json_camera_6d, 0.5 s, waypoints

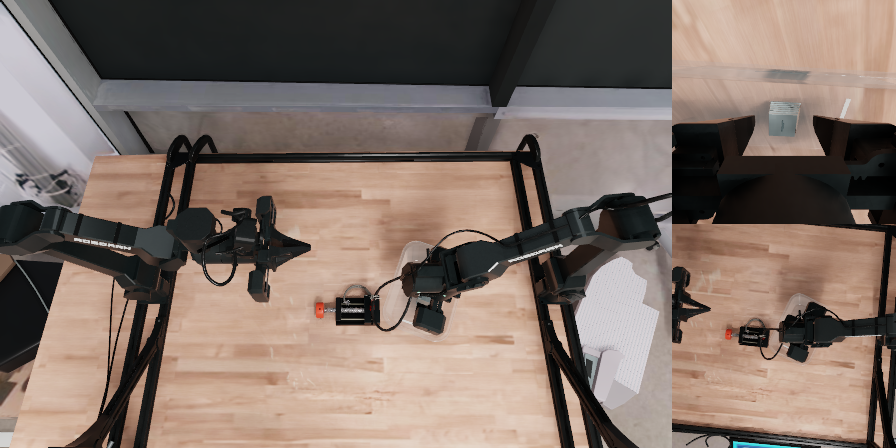R 203 166 1043, -21 36 91, -30 86 -41, 61. Camera 1033, -2 -44 -90
{"arm": {"position": [0.203, 0.166, 1.043], "rotation": [0.930, 0.362, 0.067, -0.305, 0.860, -0.409], "gripper": 0.061}}

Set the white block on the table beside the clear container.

{"arm": {"position": [0.202, 0.165, 1.042], "rotation": [0.932, 0.354, 0.071, -0.297, 0.862, -0.410], "gripper": 0.019}}
